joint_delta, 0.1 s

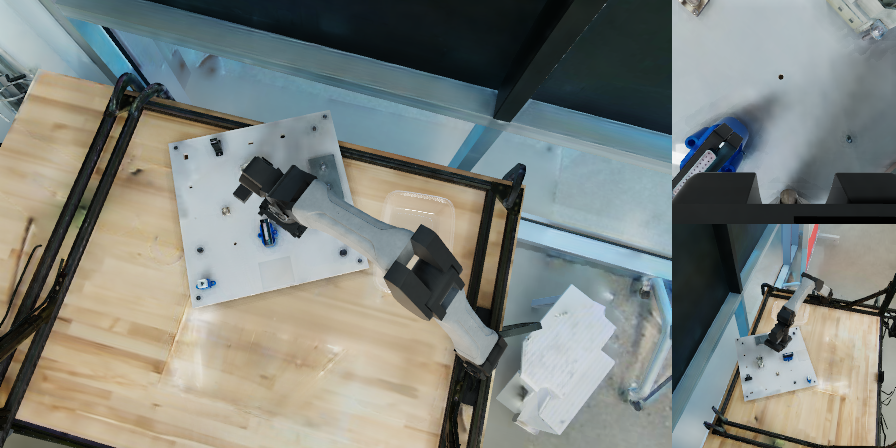R joints -21 131 112 -61 0 -1, 415 -161 43, 17 -7 -98, -35 -94 0, 14. Camera 292 34 945, 6 -24 -97, -97 -26 0

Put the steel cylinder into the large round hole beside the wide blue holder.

R501505500502496501521
